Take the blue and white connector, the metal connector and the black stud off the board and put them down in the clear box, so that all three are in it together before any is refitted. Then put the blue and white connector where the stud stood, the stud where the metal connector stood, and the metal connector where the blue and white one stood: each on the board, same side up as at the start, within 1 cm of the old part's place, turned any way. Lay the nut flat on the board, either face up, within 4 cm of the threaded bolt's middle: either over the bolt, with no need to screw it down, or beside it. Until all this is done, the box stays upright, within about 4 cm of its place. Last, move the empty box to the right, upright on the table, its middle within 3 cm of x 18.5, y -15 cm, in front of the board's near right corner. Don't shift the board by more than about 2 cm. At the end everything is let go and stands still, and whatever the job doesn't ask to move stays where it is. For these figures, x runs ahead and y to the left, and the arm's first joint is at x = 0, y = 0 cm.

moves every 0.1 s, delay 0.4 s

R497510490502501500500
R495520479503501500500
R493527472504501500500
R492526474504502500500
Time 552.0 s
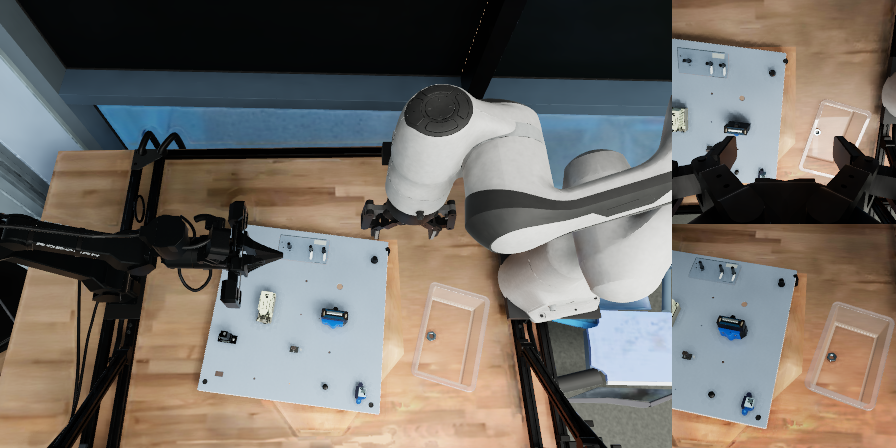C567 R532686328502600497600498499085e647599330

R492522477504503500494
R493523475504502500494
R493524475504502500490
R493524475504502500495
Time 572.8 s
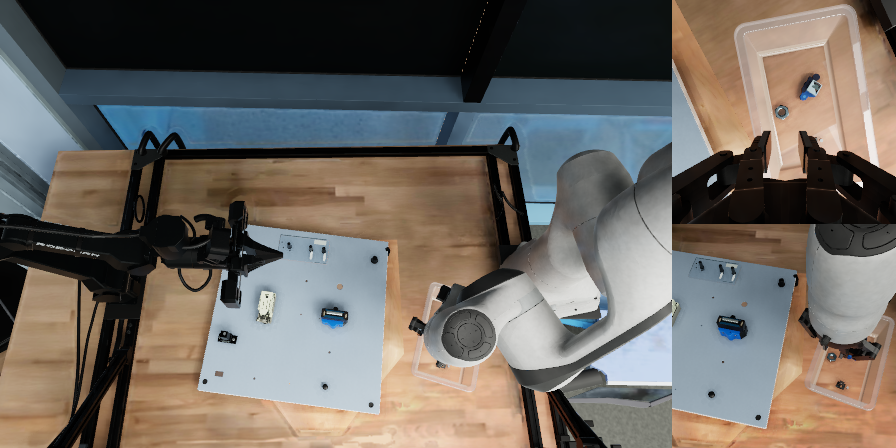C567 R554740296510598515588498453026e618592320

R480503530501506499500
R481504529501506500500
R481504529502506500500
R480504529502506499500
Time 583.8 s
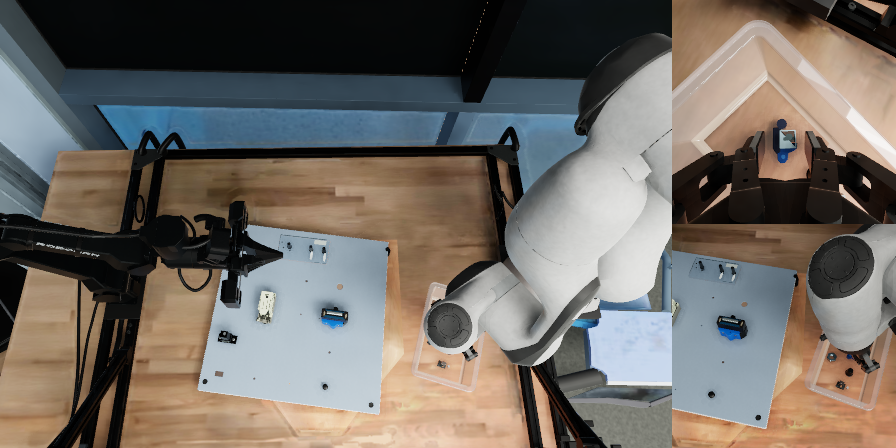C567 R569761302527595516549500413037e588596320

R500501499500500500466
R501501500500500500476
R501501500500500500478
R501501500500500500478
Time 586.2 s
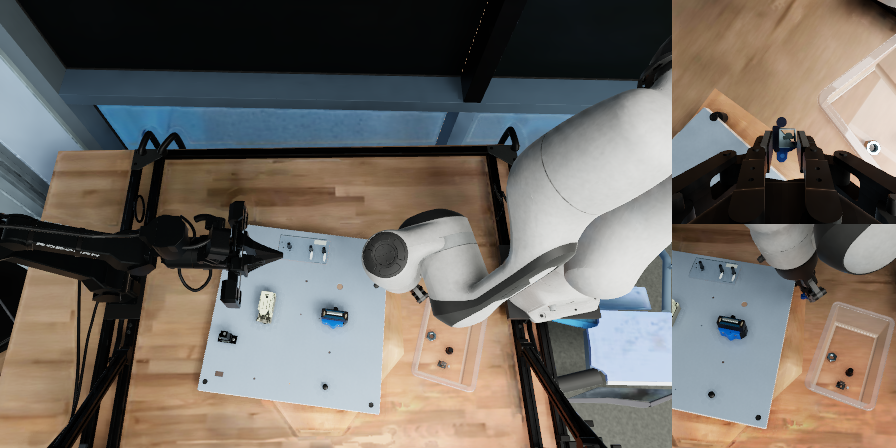C567 R540743328525595518559500419022e600593324

R488506509501498500490
R490507508
R489508508
R489508507
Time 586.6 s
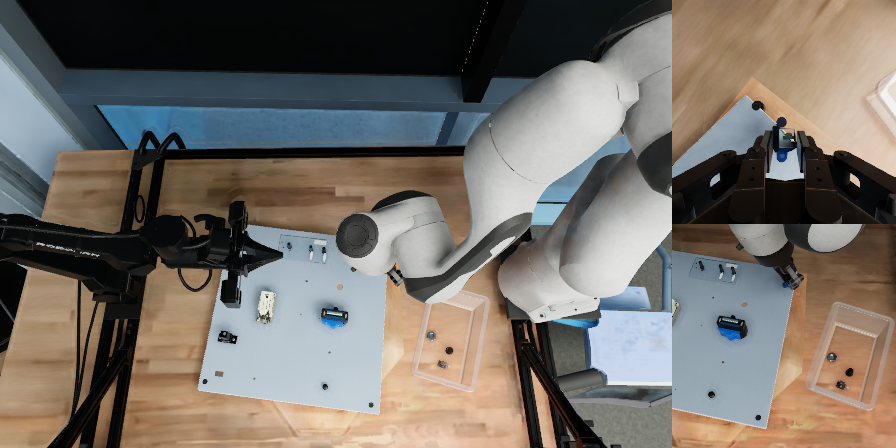C567 R530747336525595519562500421022e589595331

R492504505500499501490
R495502503
R497504502
R498506501
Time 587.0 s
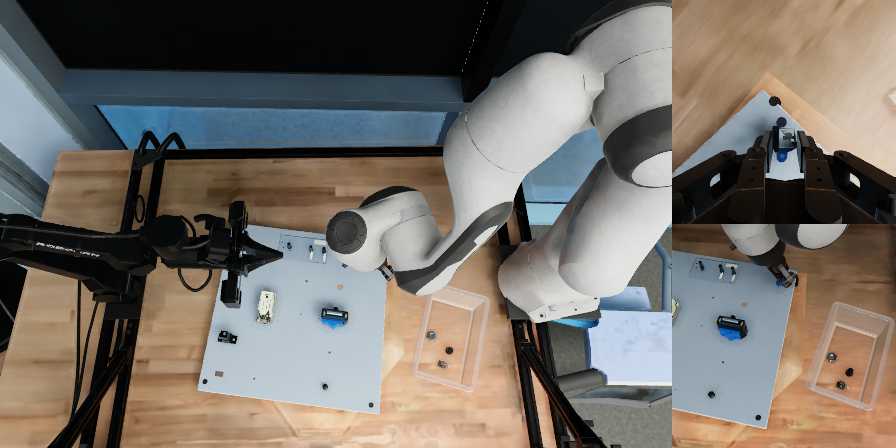C567 R527750340525595519563500422022e583597335

R498508500
R498506500
R498502500
R498500499
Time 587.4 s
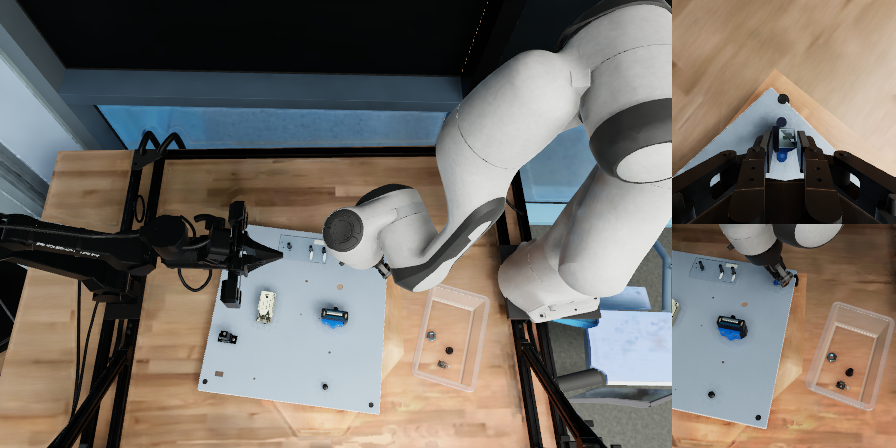C567 R525752341524595520564500423022e581598337

R498499499501500500515
R498499499500500500515
R498499500500500500515
R498499500500500500509
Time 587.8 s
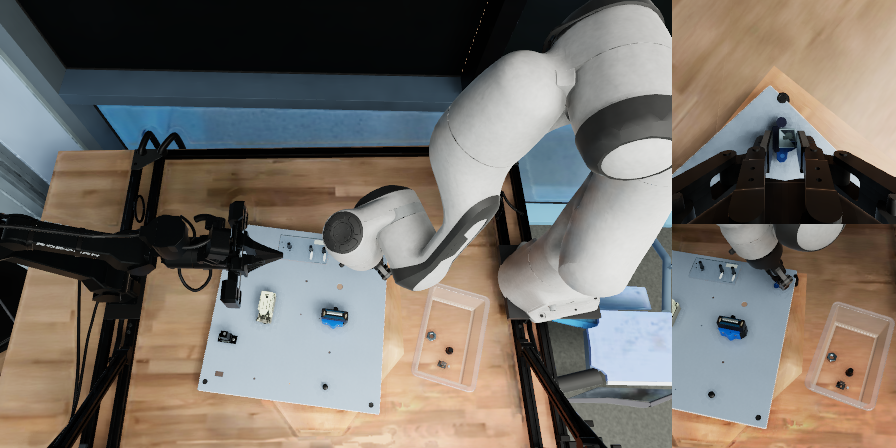C567 R525754341524595519563500423022e578600338

hold
hold
hold
hold
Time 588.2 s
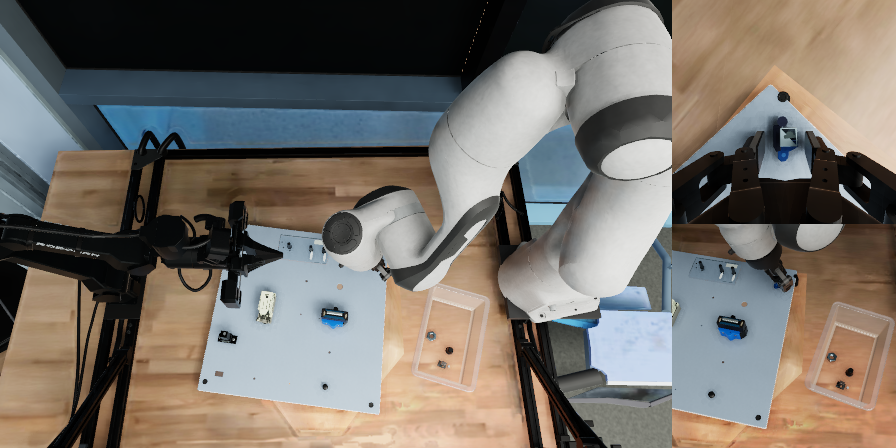C567 R525754341524595520563500423037e579599338

hold
R500489500
R500478500
R510470489
R522472477500501501500
R528485470
R524492474499501501500
R522498476
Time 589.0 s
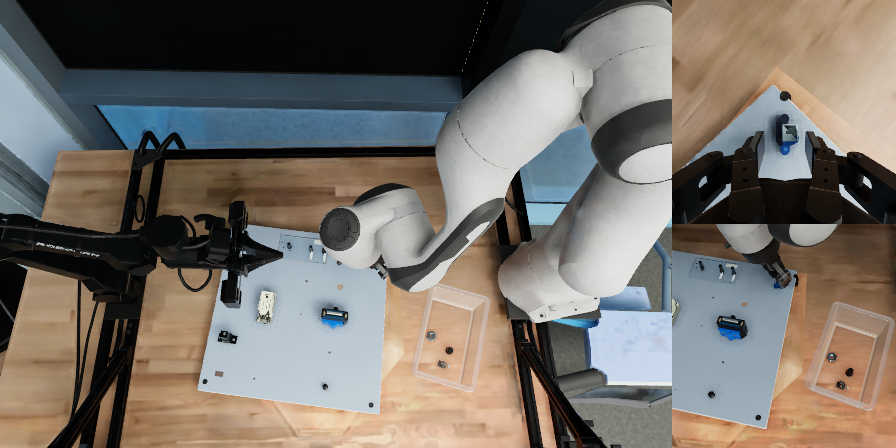C567 R525748340524595520563500423038e583597335

R521499476499501501500
R522499475
R522499475500502502500
R522499476
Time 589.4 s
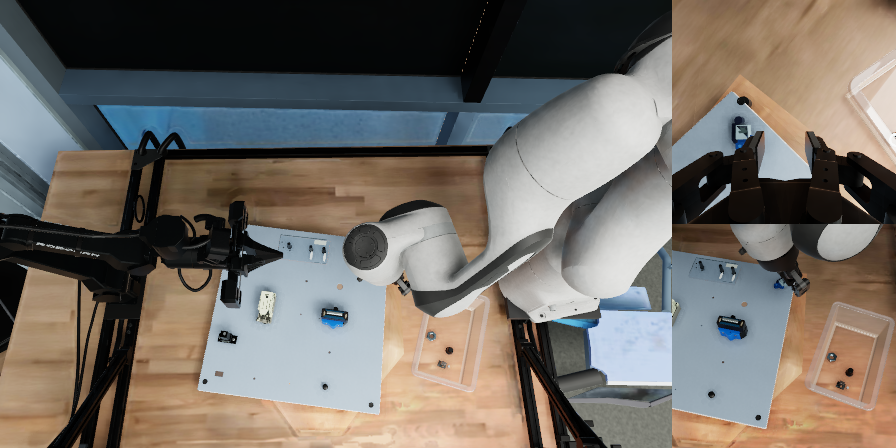C567 R534742329524595519562500422038e596593325

R522499476
R522499475500501501495
R522499475500502501495
R522499476500502501495
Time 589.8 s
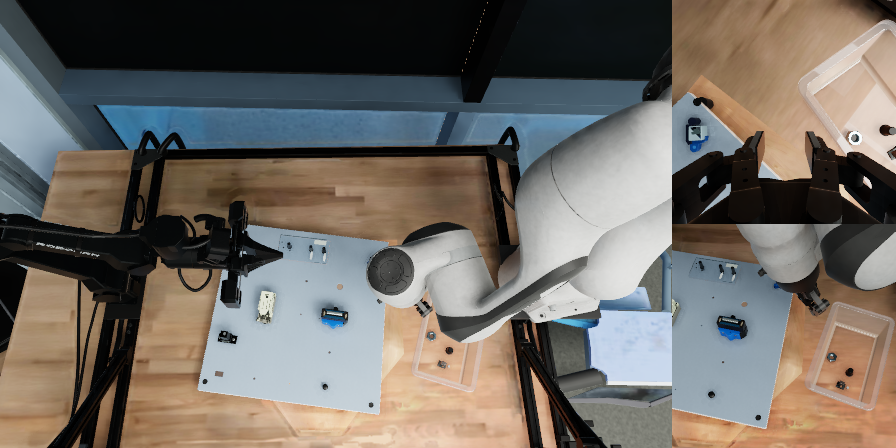C567 R543742318523596518561500421038e604592320

R522499476
R521501476499501502500
R520501477
R513501488
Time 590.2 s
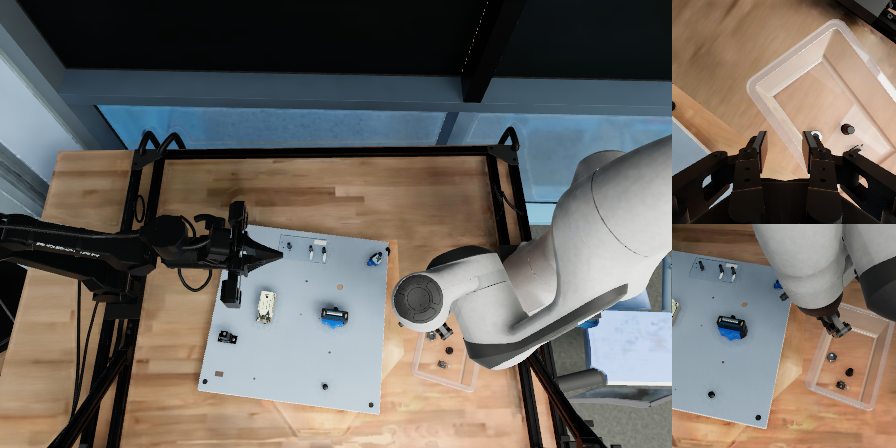C567 R552742307523596517560500420033e612592317

R510505491
R508508491500502501500
R510511488
R507507491
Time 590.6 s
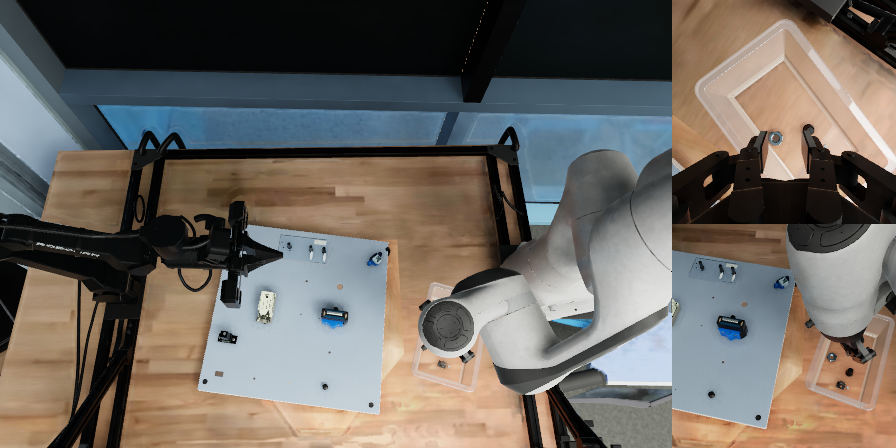C567 R560742297522596516559500420031e618593316

R503507497
R502508499
R501510499
R500509500
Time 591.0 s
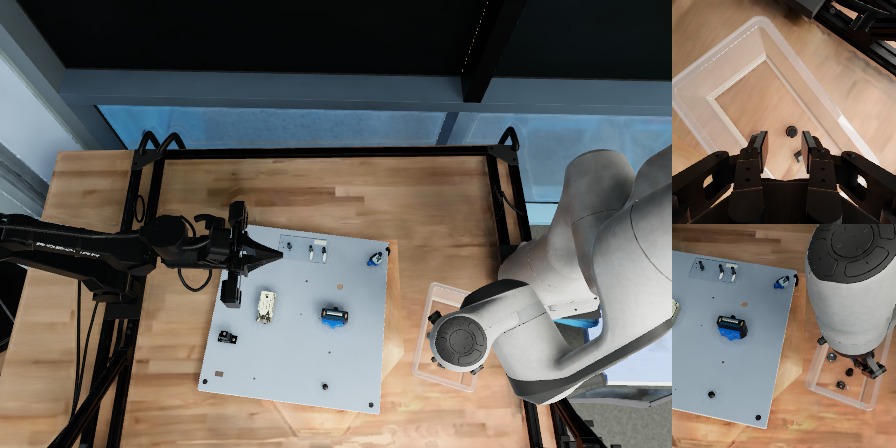C567 R564745293522596515558500419031e616593315

R500507500
R500507499
R500506499
R500504500
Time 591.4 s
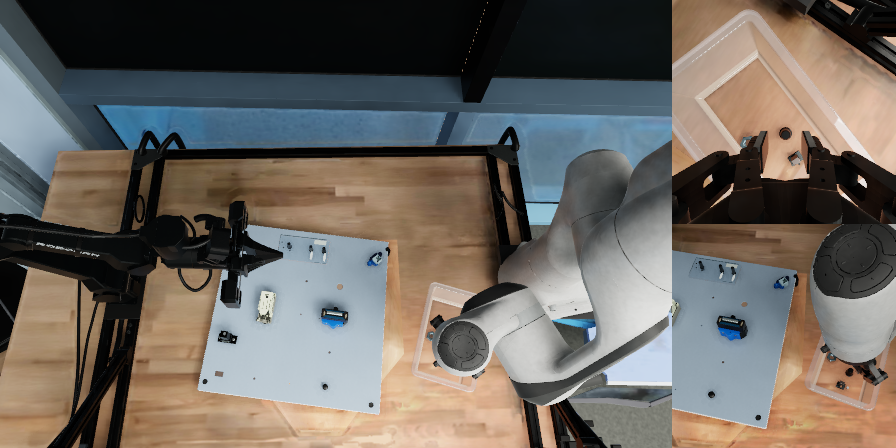C567 R565748292522596515558500419031e611593315

hold
R499500501
R498500501
R498500502
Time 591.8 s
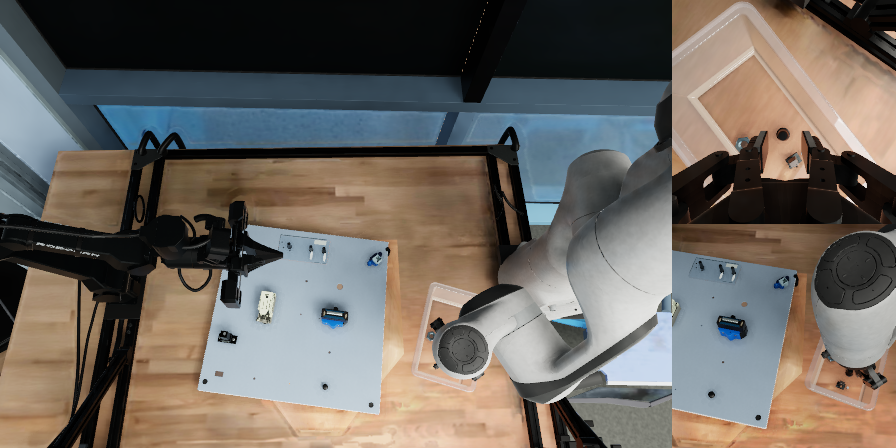C567 R566751291522596515558500419031e607593315

hold
hold
hold
hold
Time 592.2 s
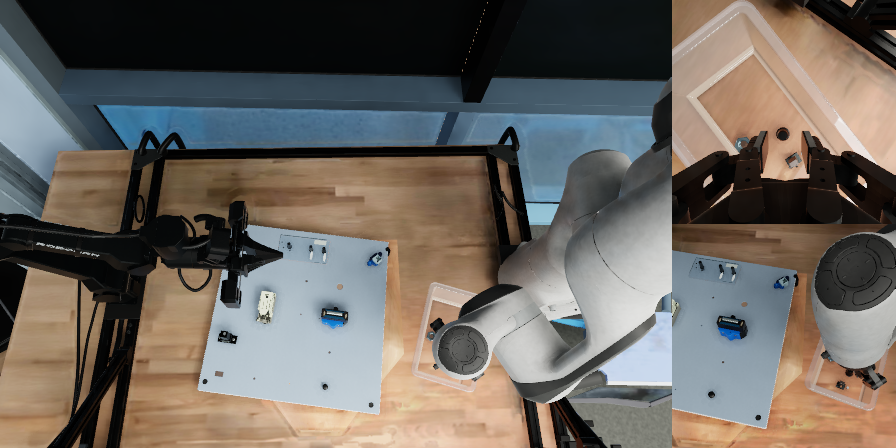C567 R566751291521596515558500419031e606593315

R500508500
R500515500
R501518499
R500514500
R498508500
R499507499
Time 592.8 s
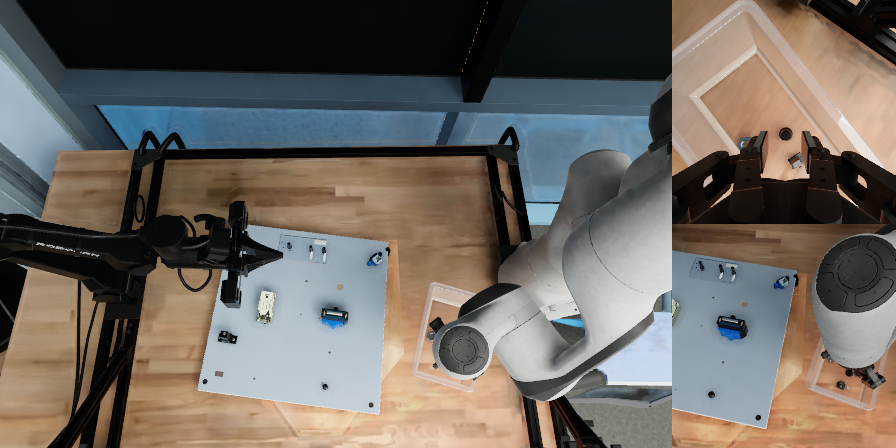C567 R565752291520597516558501419031e604593315

R500508499
R500508499
R500508499
R499507499
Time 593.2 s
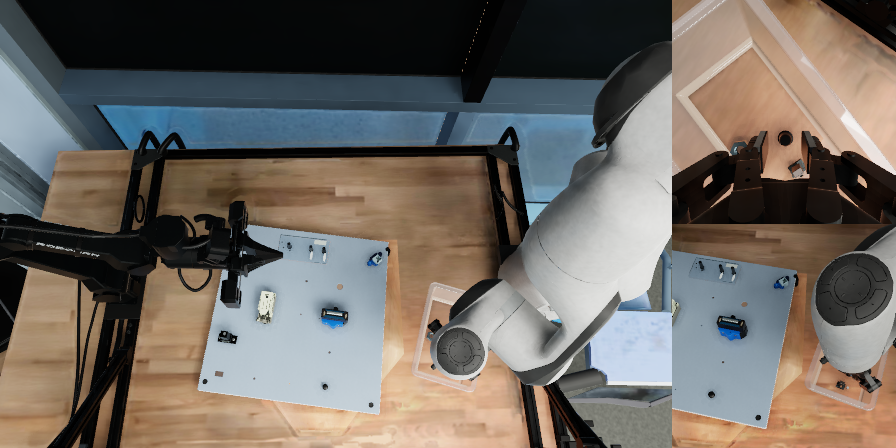C567 R566758292521597516558501419031e591595318

R499505499500501500469
R500503499499501500469
R500501499500500500472
R501501500500500499482
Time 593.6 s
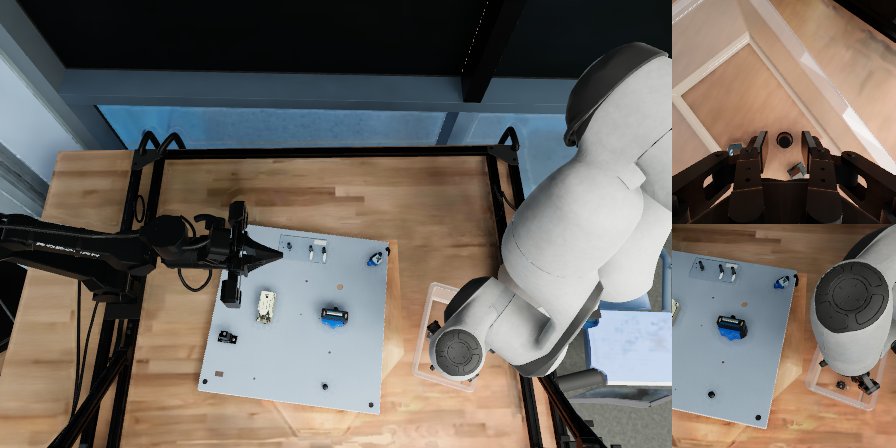C567 R566760291521597516558501419031e585597319

R501501501500500499485
R500501500500500499485
R500492500500500499485
R500484500
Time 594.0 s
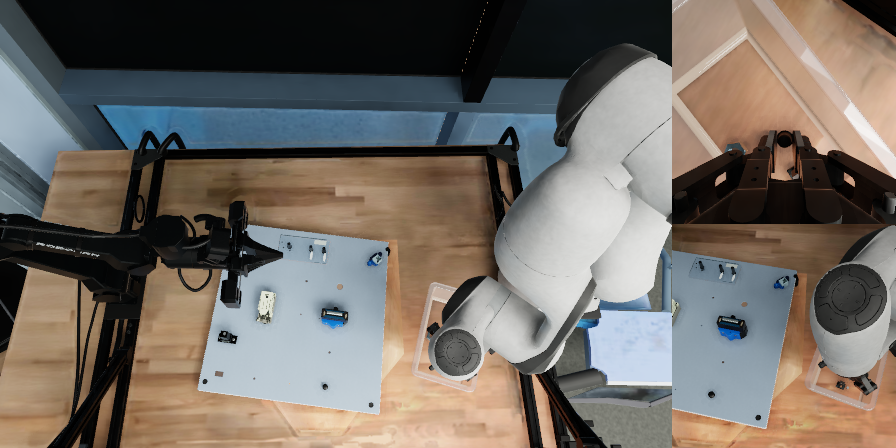C567 R565761291521597515558500418015e584597319

R495467501500498501490
R492457501501496501490
R480457499500496500490e572494487
R470463497499496500490
R465482499499497498490
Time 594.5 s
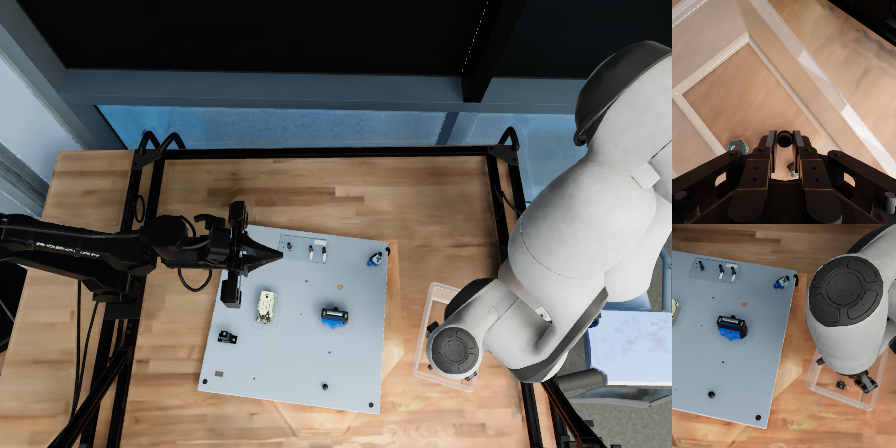C567 R565757291522597515558499418015e592596318

R466491502499496498490
R468495498500496500490
R468496498500496500490
R467499500501497500490
